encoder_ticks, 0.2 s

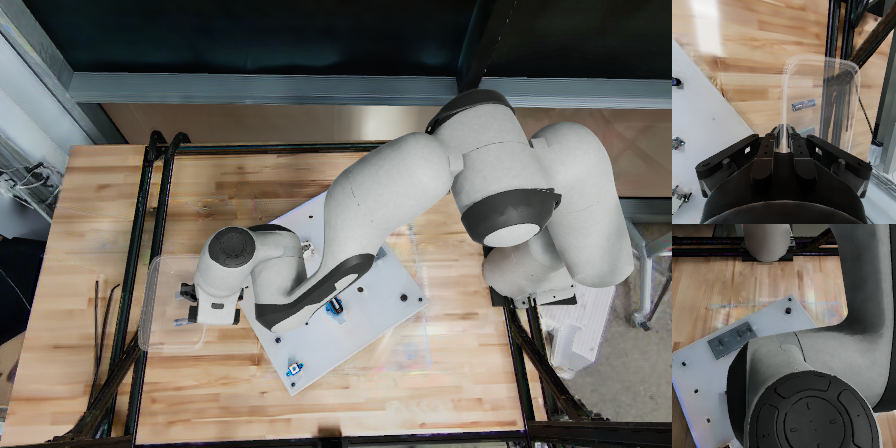R joints 3 35 3 -106 -7 160 -123, 721 80 104, 34 2 -94, 94 -1 34, 7. Camera 468 318 1062, -3 -40 -92, -100 3 2
2084,2446,2085,846,1973,3870,645,7

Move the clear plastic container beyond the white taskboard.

2075,2455,2089,860,1968,3867,640,0
